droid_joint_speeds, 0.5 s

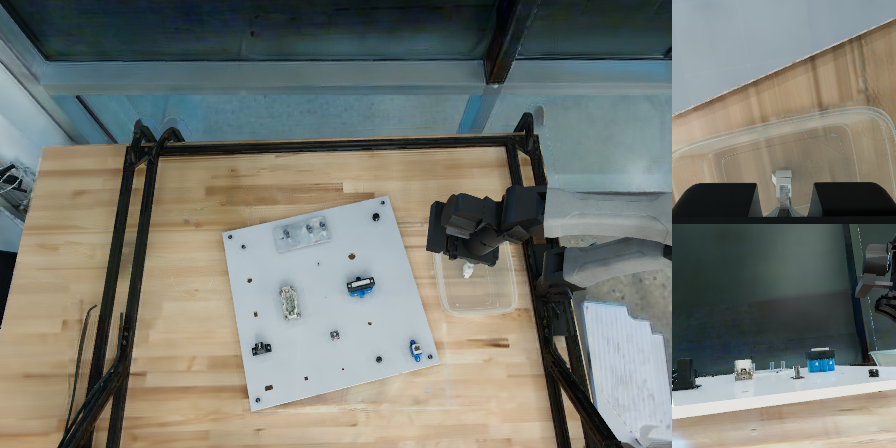R joints -15 65 44 -55 -1 -4, 168 -45 82, 23 -4 -97, -18 -98 0, 6. Camera 443 283 1062, 1 -39 -92, -100 2 -1

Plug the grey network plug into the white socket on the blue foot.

[1.07, 0.12, 0.33, 0.05, 0.46, 0.51, 1.00]
